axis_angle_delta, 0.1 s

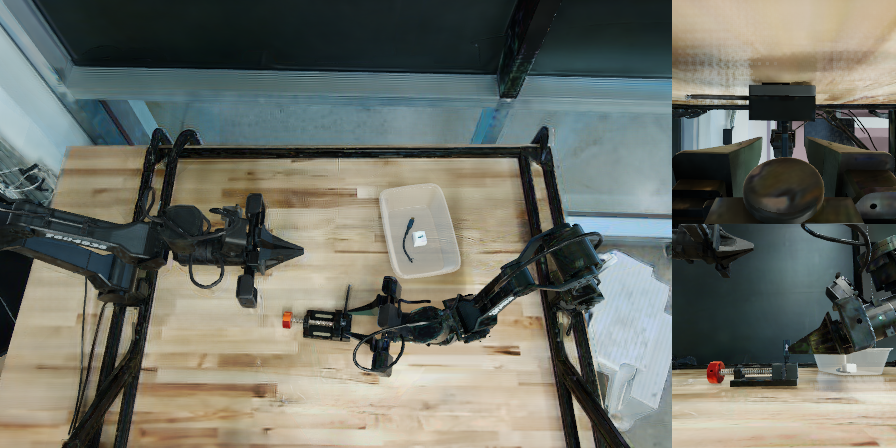R 446 70 57, 94 -14 -31, 15 99 0, 40. Camera 455 317 1042, 2 -43 -90, -100 -2 -2

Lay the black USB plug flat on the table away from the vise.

position: 0.5 0.1 0.0; rotation: 0.20 -0.07 0.98 0.8; gripper: 3.9
